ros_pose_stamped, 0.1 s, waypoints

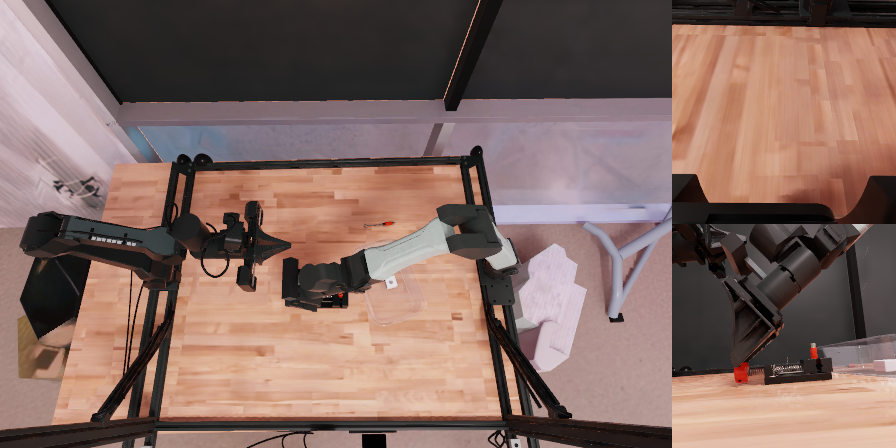R 539 75 40, 76 0 -65, 1 -100 0, 45. Camera 447 323 1062, -1 -41 -91, -100 1 1
pose: {position: {x: 0.5395, y: 0.0753, z: 0.0400}, orientation: {x: 0.907, y: 0.004, z: 0.421, w: 0.000}}
gripper: {position: 0.0454}

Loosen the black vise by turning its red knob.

pose: {position: {x: 0.5331, y: 0.0661, z: 0.0480}, orientation: {x: 0.896, y: 0.063, z: 0.407, w: 0.167}}
gripper: {position: 0.0465}
